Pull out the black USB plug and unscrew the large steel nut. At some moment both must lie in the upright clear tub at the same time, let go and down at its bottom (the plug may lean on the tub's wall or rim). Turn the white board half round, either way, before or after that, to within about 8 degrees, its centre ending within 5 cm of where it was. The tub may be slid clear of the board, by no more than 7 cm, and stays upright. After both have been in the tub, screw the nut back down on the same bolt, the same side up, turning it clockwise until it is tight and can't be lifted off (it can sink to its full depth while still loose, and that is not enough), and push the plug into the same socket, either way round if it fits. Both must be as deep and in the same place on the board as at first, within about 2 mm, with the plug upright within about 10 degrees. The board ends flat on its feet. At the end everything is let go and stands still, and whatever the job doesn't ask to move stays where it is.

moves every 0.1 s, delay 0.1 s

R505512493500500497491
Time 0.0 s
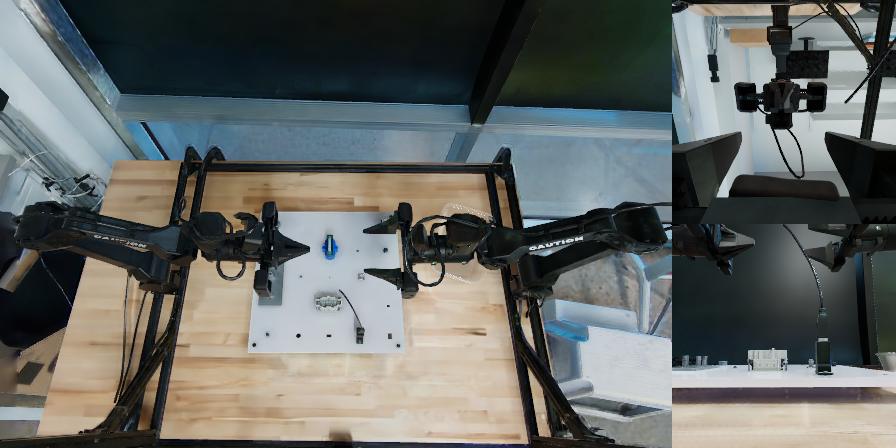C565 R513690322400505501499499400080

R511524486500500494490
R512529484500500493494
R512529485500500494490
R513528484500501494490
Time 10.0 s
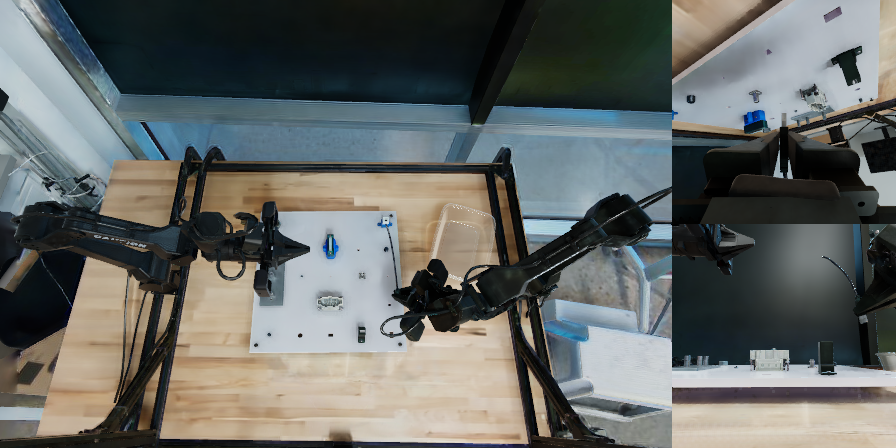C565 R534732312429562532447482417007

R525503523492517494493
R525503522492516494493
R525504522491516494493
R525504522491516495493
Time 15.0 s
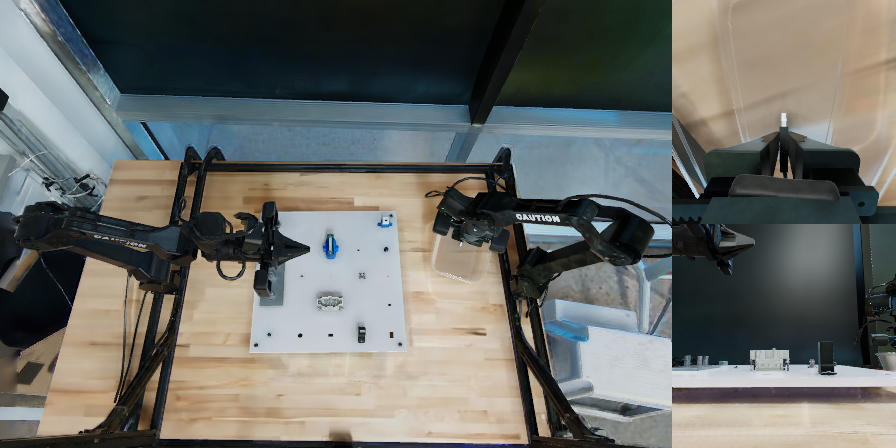C565 R587759357507598520406500535009

R500501499500500499517
hold
hold
hold
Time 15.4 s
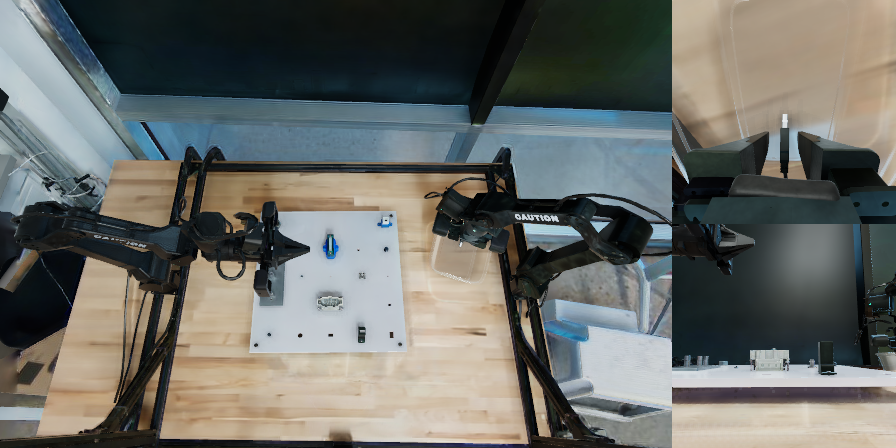C565 R587760357508598520406501534027

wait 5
R499477496
R497454491
R489451485500502501500
R482460482499503503500
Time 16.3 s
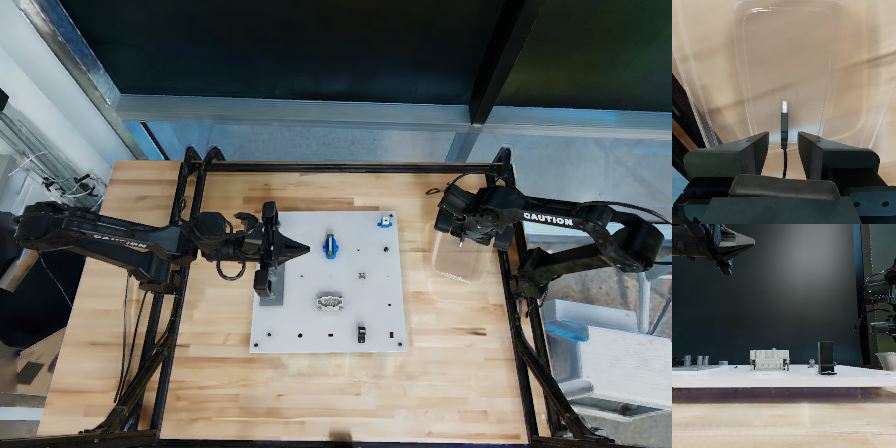C565 R586749355508598520406501535027

R473477482498506505507
R469490482497508506507
R467497481497509506505
R480498489498505503500
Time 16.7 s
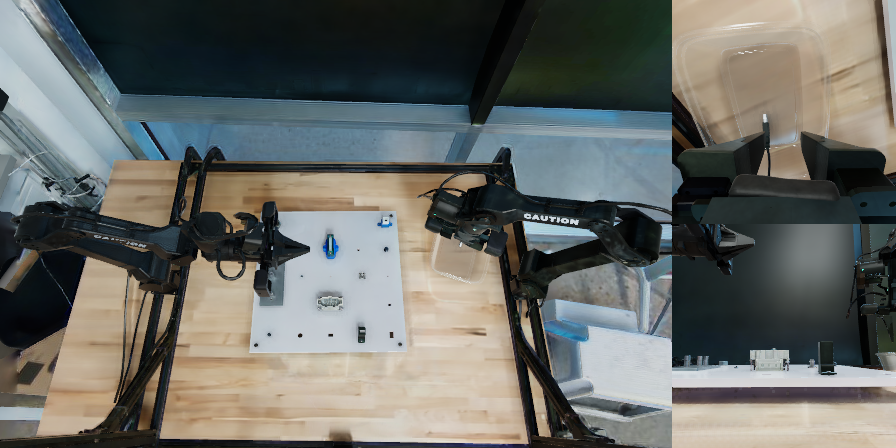C565 R575740348503598517410495543033

R480499489498505503506
R473499486498507504505
R467499481497509506500
R478499489498506504500
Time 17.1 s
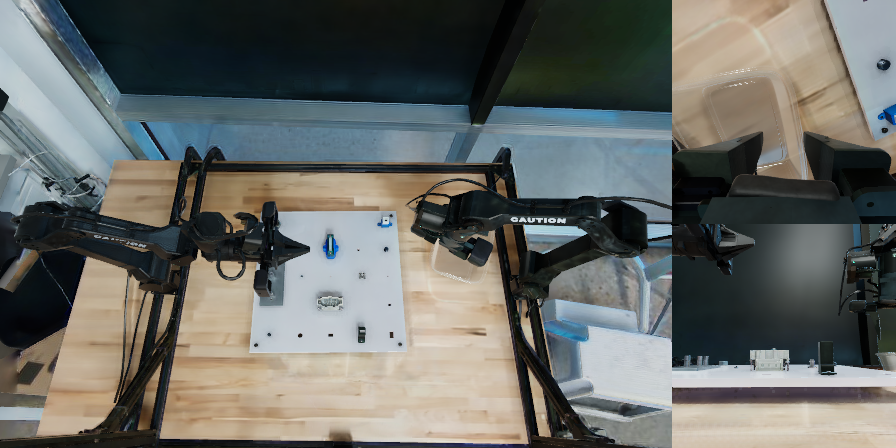C565 R565740343500599515414492551038

R478499488498505504506
R472499485497506505506
R466499482497508505500
R478500489498506503500
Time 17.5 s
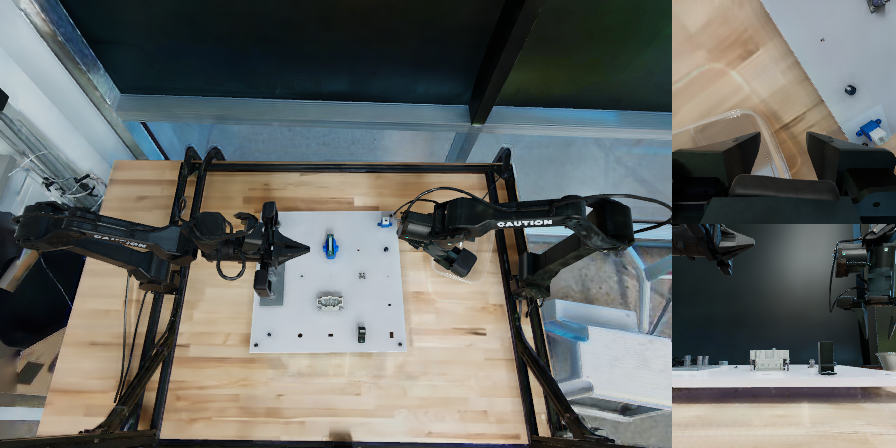C565 R554740338495599513420488559044

R478499489498506504506
R473499486498507505506
R466498482497508505500
R478499488498505503500
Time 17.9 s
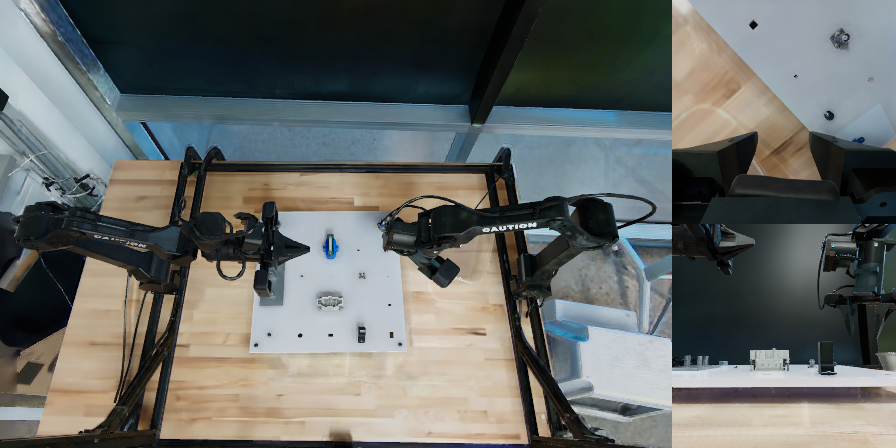C565 R543739333490599511427485566049

R478499488498505504505
R473500486498507505505
R466498482497509506500
R478500488498506503500
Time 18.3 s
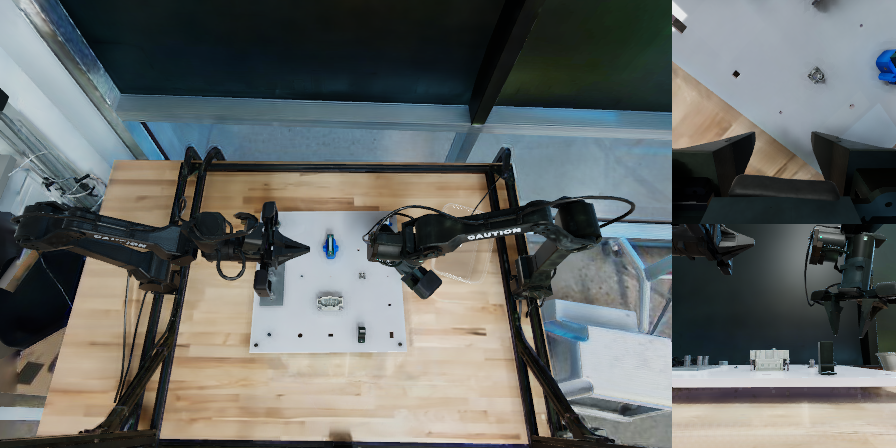C565 R533739327485598510434482573054

R478500489498505503506
R473500486497507504506
R467500483497509506500
R479499489498506504500
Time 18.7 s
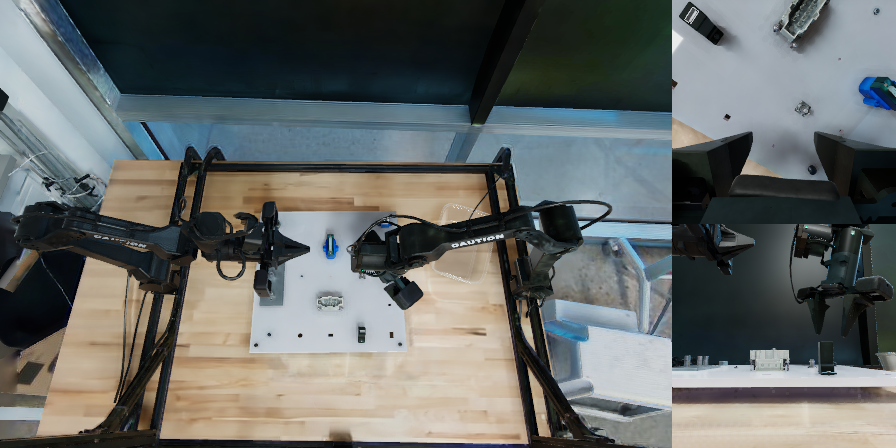C565 R522739322480598509442481579059

R480502489499502502500
R473503487499502501500
R468504484499502502500
R477502488
